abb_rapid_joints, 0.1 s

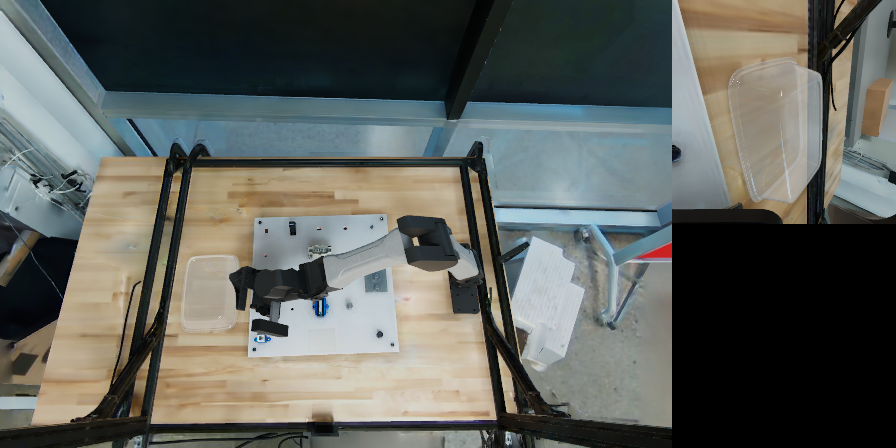R joints 9 122 86 -1 8 -82, 581 28 102, 80 -1 -60, 60 -5 80, 74. Camera 367 296 1072, -2 -40 -92, -100 1 1
MoveAbsJ [9.4,122.3,86.2,-1.4,8.2,-81.6], vmax, fine, tool0;
g_MoveTo 74.0;

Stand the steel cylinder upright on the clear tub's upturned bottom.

MoveAbsJ [10.4,112.3,79.3,-1.1,8.0,-66.9], vmax, fine, tool0;
g_MoveTo 73.7;
